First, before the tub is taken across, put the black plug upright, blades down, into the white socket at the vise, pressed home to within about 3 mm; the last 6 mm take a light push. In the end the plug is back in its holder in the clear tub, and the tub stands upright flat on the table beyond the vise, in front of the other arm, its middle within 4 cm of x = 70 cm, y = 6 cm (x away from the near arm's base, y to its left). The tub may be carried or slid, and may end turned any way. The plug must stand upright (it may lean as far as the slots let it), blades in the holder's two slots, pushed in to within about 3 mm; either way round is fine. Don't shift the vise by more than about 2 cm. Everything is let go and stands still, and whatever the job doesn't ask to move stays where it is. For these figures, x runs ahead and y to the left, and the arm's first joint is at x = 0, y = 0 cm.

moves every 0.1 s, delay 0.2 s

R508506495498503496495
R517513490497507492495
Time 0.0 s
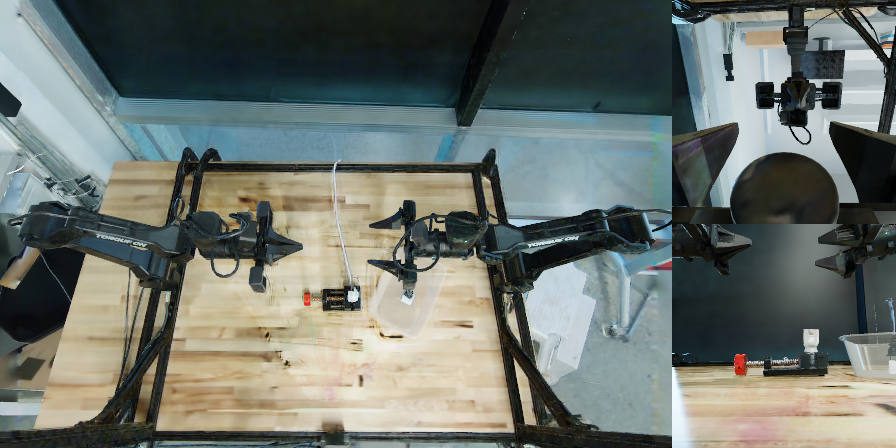C565 R518692327401509508492502400080

R524519486496510489489
R526521486495511487491
R518515490496508491495
R519514490497508492491
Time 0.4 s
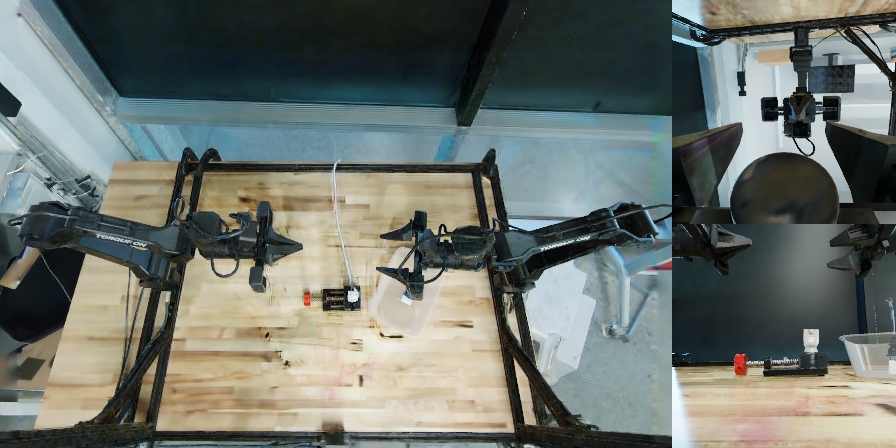C565 R524697323403520516483500401071

R523516487496509490492
R519513490497507491495
R519513491497508492492
R523517487496509490492
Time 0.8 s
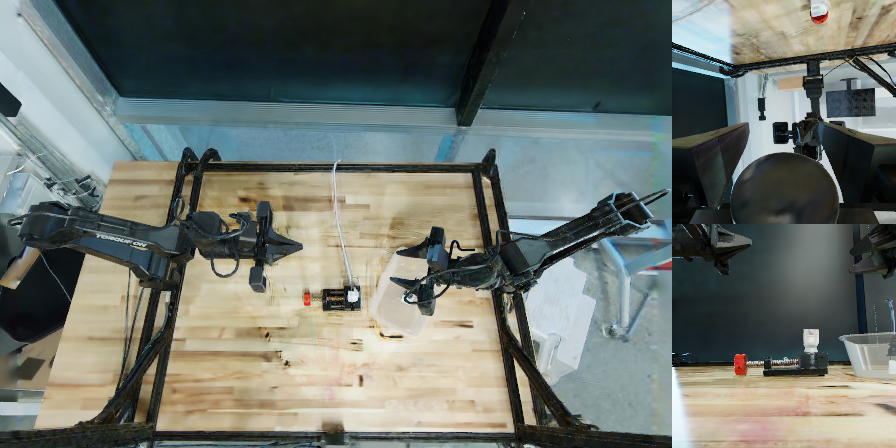C565 R532704319410534526471498404061

R518513490497508492495
R519514491497508491491
R523516487497509489492
R519513490497508492495
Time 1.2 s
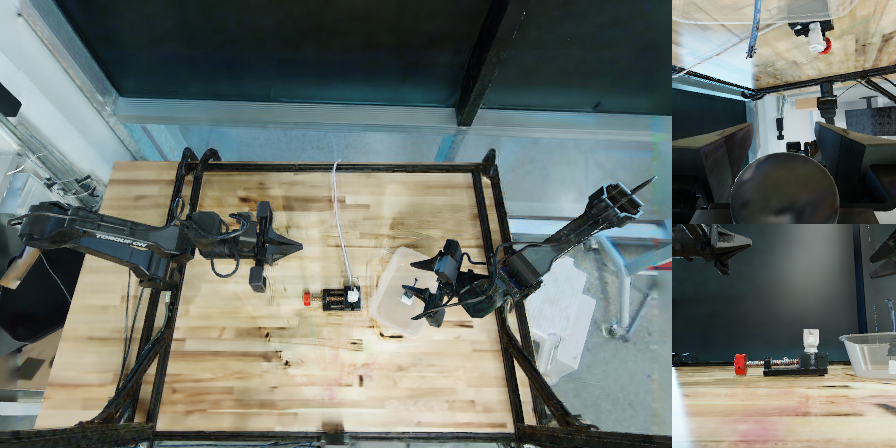C565 R539709314417545533461497408053

R518515491497507492491
R522519487496509489491
R518515490496507491495
R514520494497508492500
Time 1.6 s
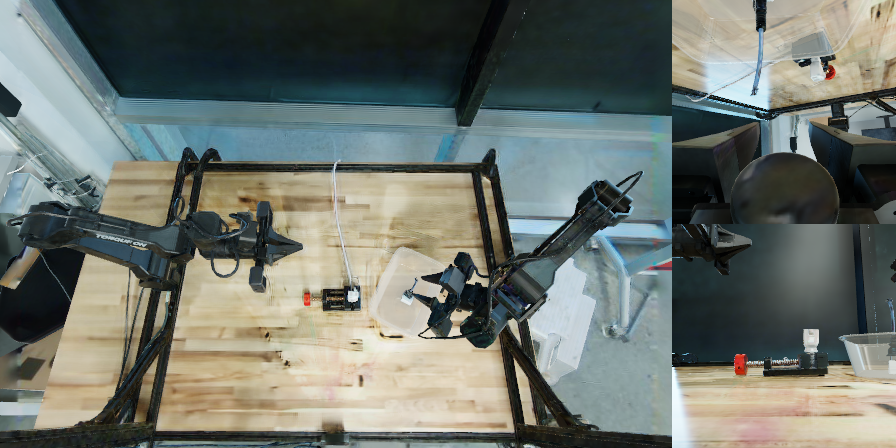C565 R547715310428557539451499413041

R514527494497509489500
R511521495496507492500
R503520501497506493500
R498522504498505494500
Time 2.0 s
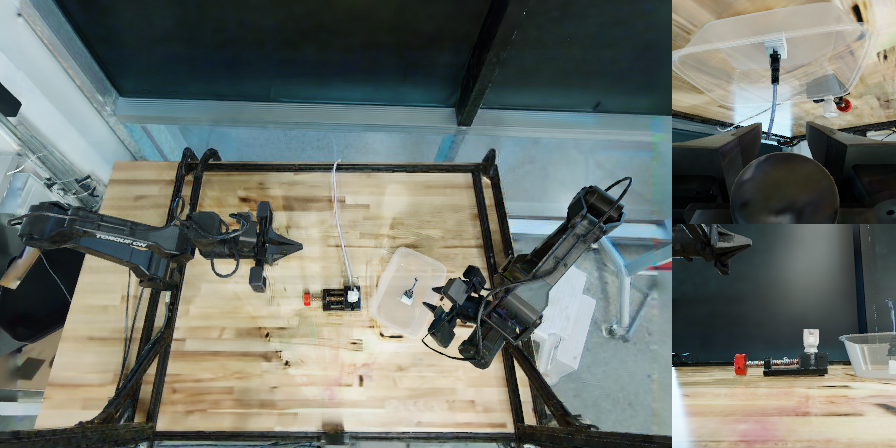C565 R553724307442568544441502419039

R499523505498506493500
R500517503498504495500
R498513504499502497500
R497510505
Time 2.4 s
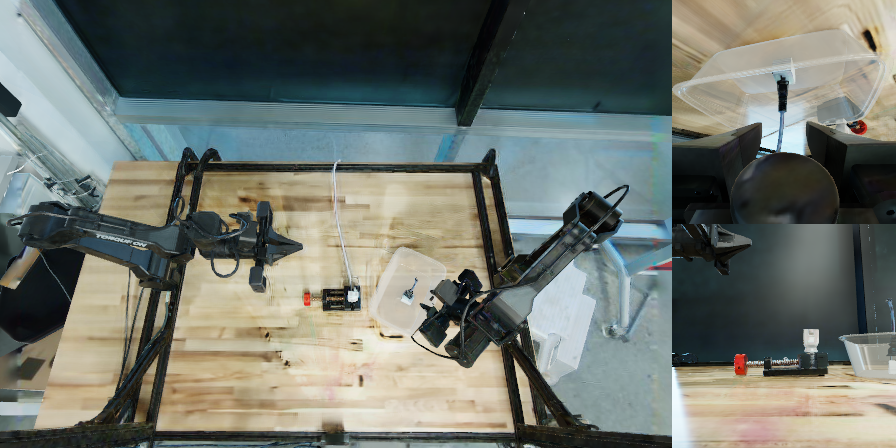C565 R553732309451574546436505424039

R497508504
R498507503
R498506502
R498506502
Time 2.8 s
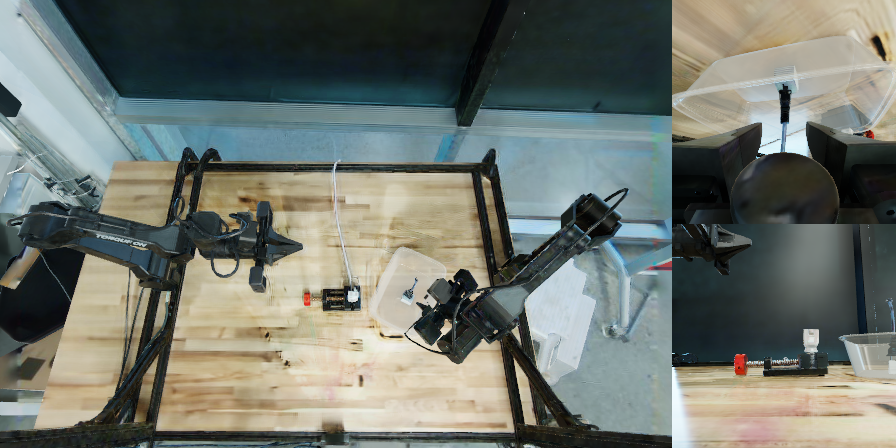C565 R552736310452575546435505424039

R498506503
R498506503
R498504502
R500502501
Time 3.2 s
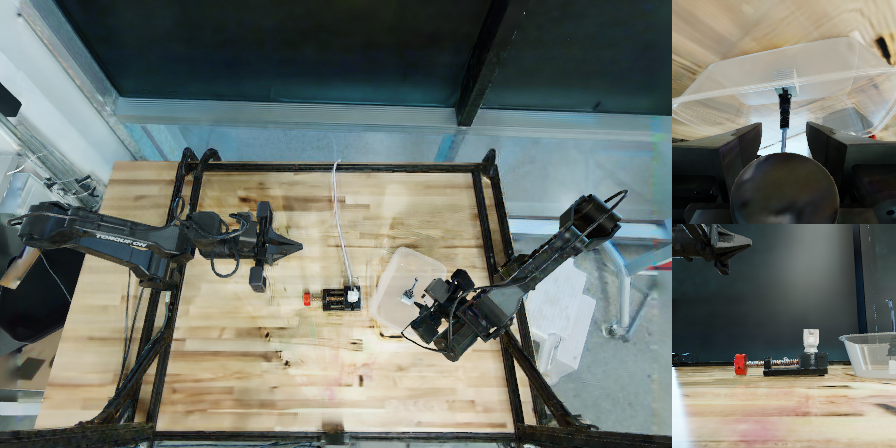C565 R551738311453575546435505424039

hold
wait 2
R496508504
R491515508500499501500
R490517509500499501493
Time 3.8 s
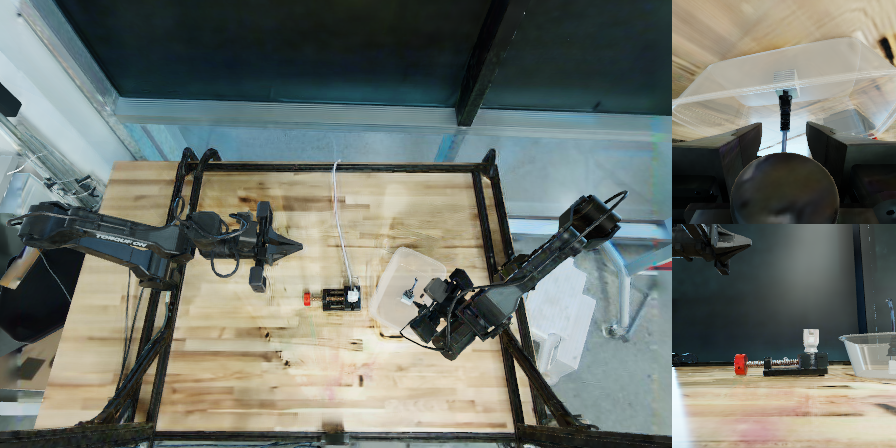C565 R550739312453575546435505424039

R491514507500499500493
R492512506499500500488
R493512507500500500492
R496508504500500500471
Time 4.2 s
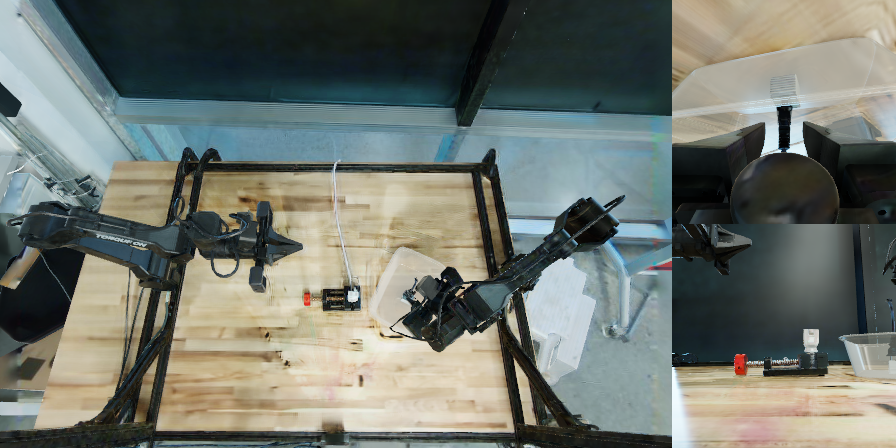C565 R547745315451575545436504424031

R499502501500500500475
R500500500500500500487
R500500500500500500489
R500500500500500500489
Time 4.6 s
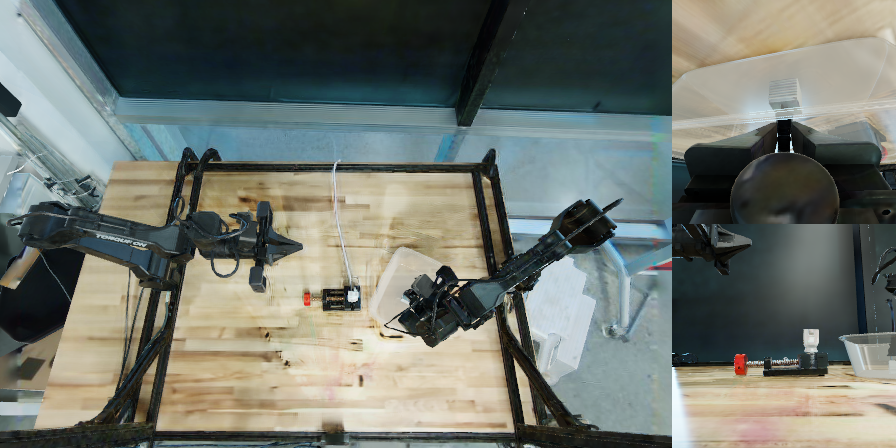C565 R545748316451575545436504424013

R499500500500500500489
R499493500
R500486500
R498481499500498500490
R495479499500495500490
R489473499500489500490
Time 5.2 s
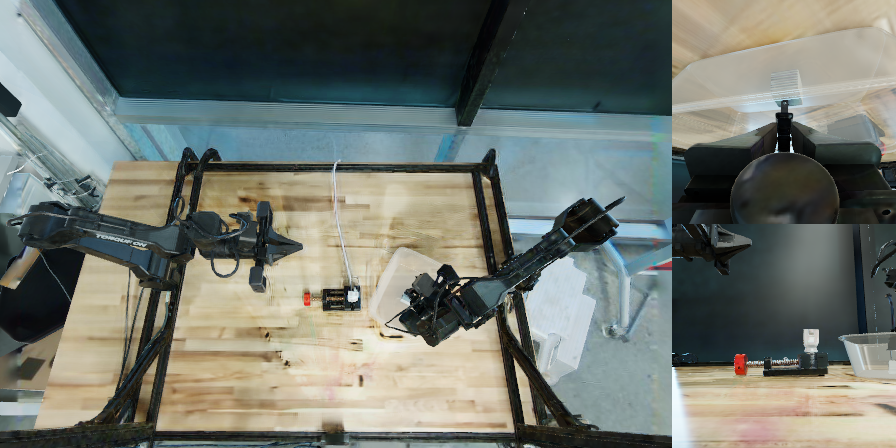C565 R545744316451575545436504423013

R485469499500484500490
R478470497499482500490
R473475497499481500490
R467484496499482500490
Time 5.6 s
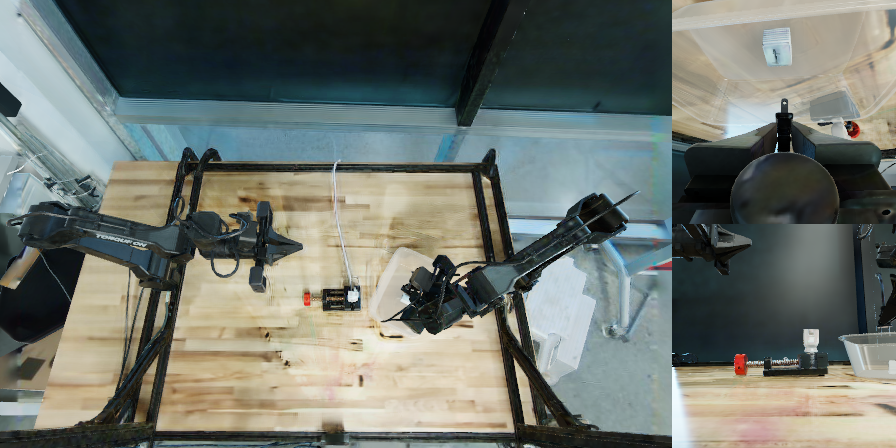C565 R540733315445575536449504414013

R464491496500482500490
R478497497500489500490
R477499498500489500490
R473501497500487500490
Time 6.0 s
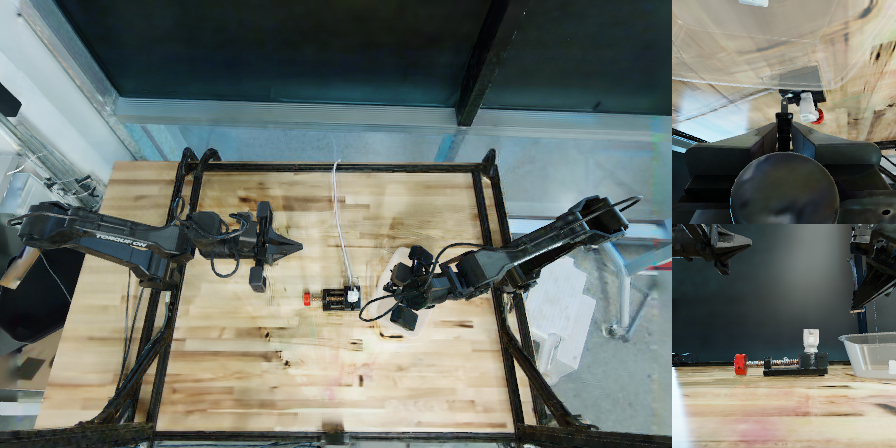C565 R527728313438576521471503404013

R477499498500489500490
R482500497500490500490
R482501499500491500490
R482501499500491500490
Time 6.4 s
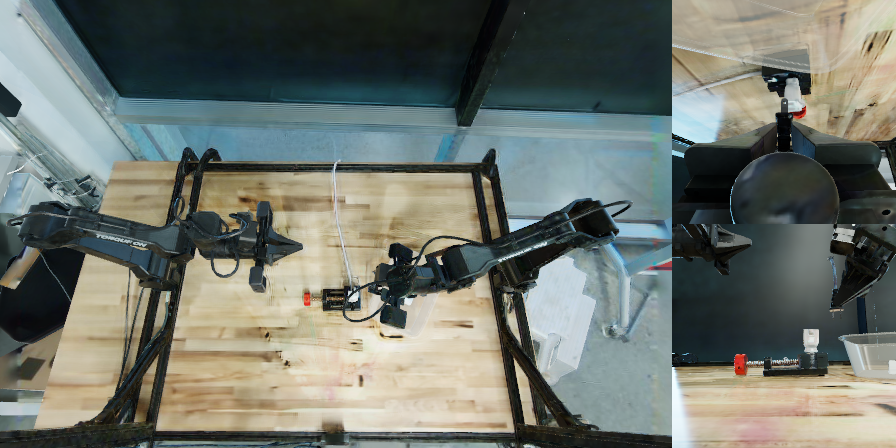C565 R518728312436576512486503401013

R485500498499493500490
R490500499500496500490
R493503499500497500490
R495504499500497500490
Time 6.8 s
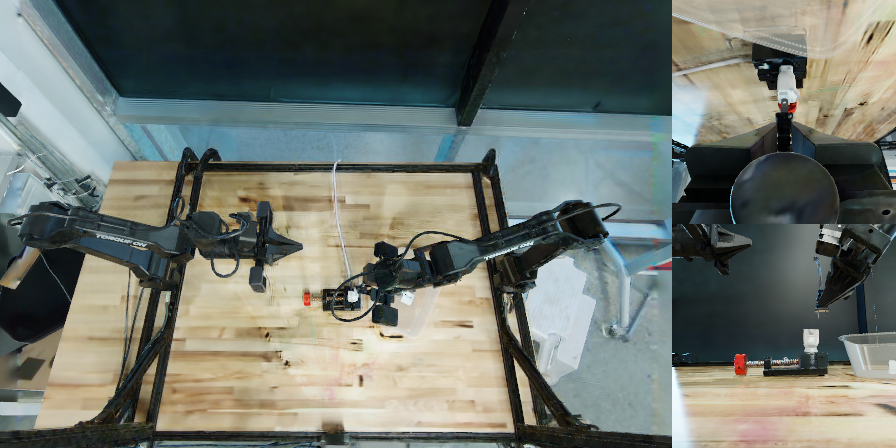C565 R512728311435576504496502400013

R495505500500497500490
R495504499
R495504499500498500490
R495503500500497500490
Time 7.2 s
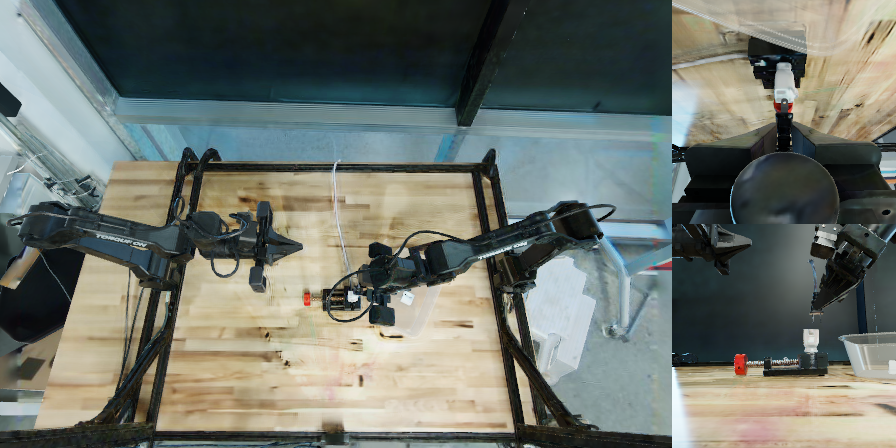C565 R510729311435576502500502400013

R495503500
R497502500
hold
hold
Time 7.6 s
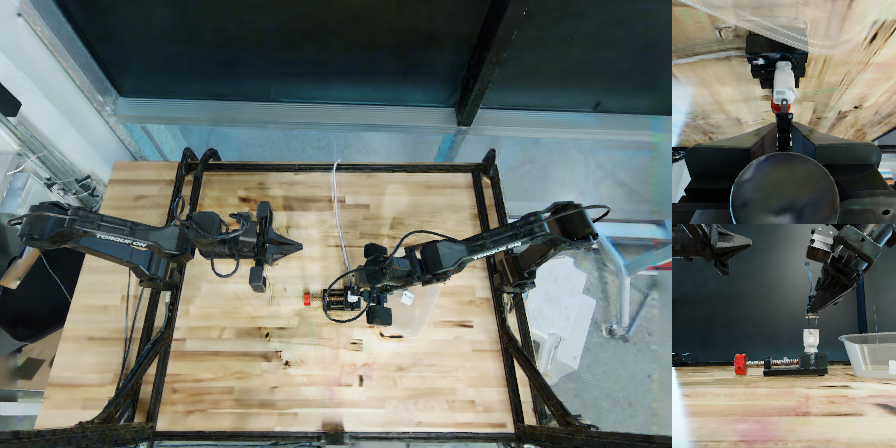C565 R508731311435576500503502400013

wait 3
R500503500500500501490
R499503500501500502490
R500506500
R500507500
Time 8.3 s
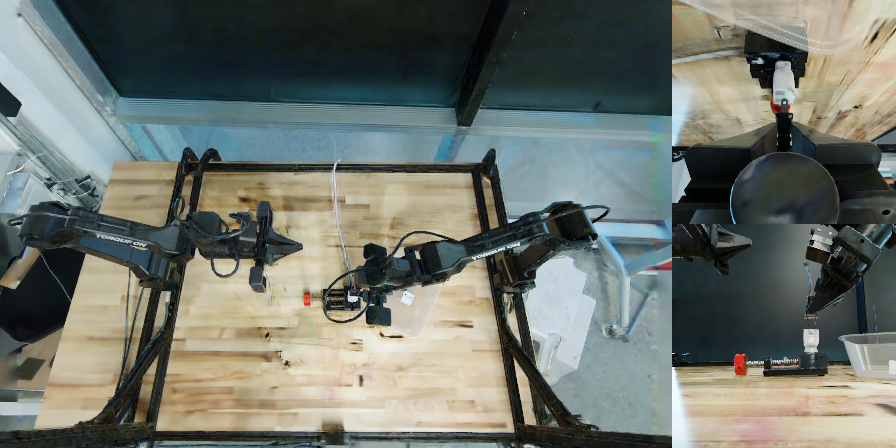C565 R508731310434575500503502400013

R501508500
R501507500
R500507500
R500506500
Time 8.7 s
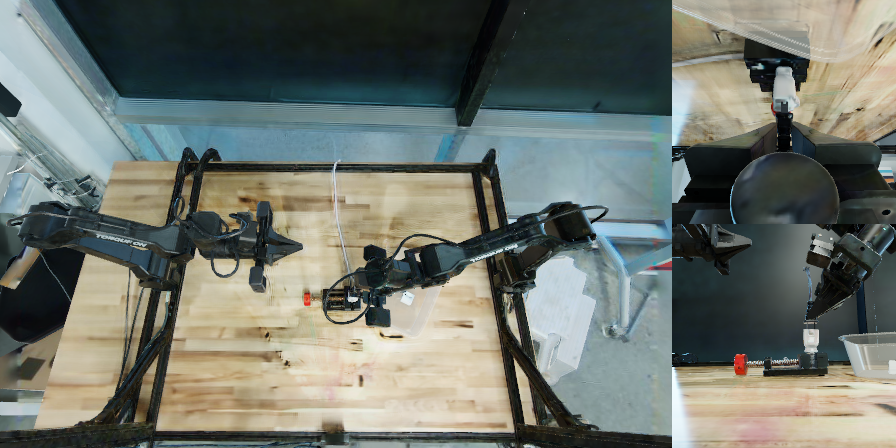C565 R508733311433574500503503400013

R500506500
R501507500
R501505500
R501502500
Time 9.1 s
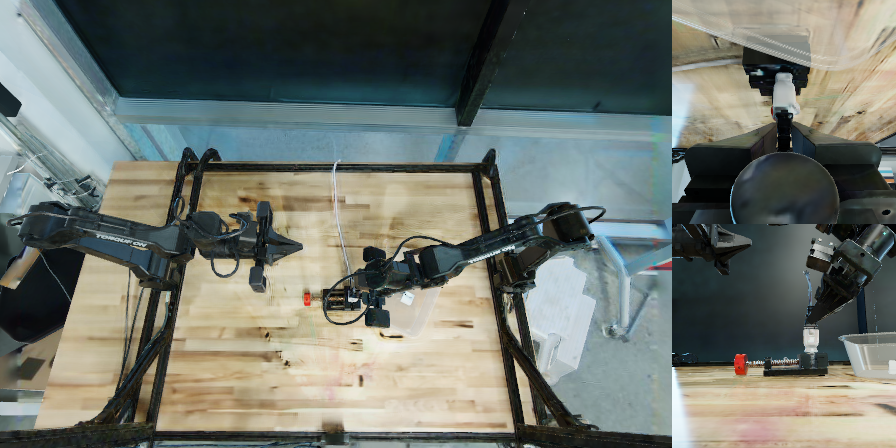C565 R507736311433574500503503400013

hold
hold
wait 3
R501500500500500500514
R501500500500500500505
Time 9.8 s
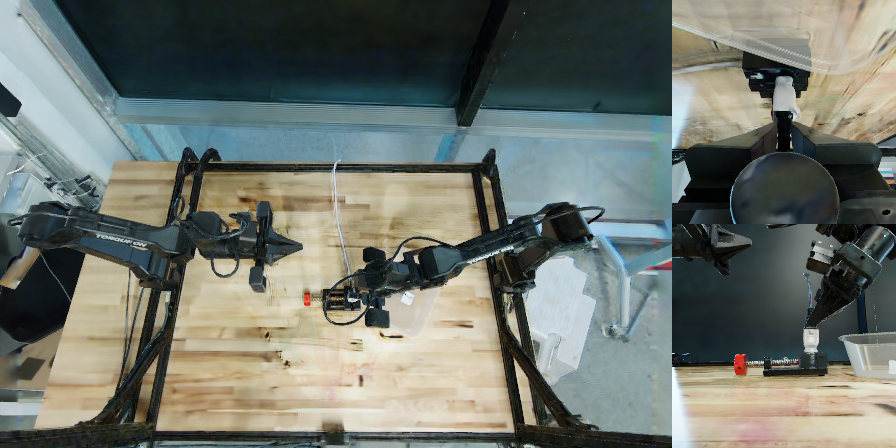C565 R507736311433574500503503400013

R500500500500500500507
hold
hold
hold
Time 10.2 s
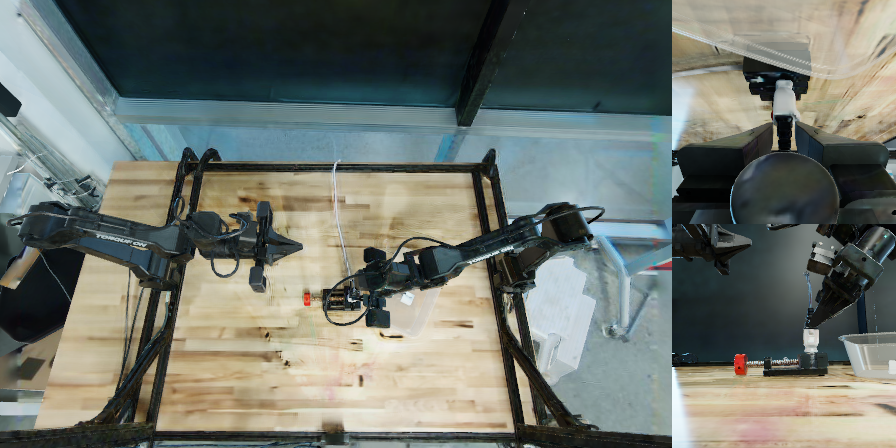C565 R508737311434575500503503400020

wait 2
R500499500500500500480
R500500500500500500480
R500500500500500500489
R500500500500500500489
